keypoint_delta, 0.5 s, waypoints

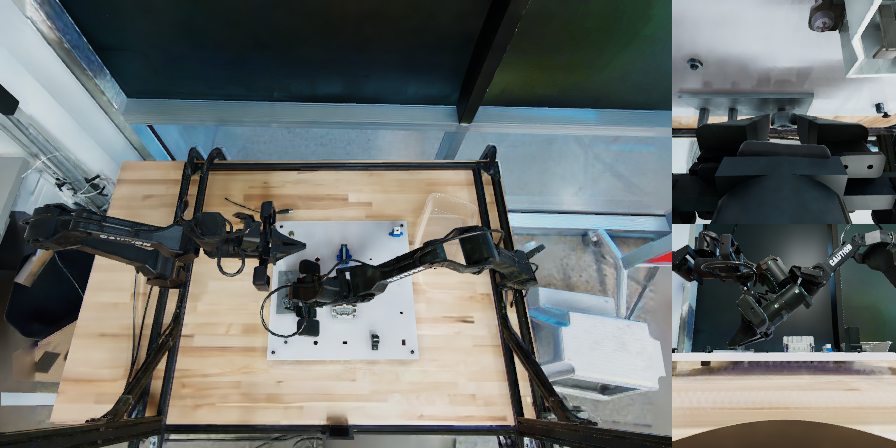R -128 973 216, -77 64 0, 0 -1 -100, 26. Camera 1022, -1 91 41, 100 1 0

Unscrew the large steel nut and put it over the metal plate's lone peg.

R500510500500500475500500527
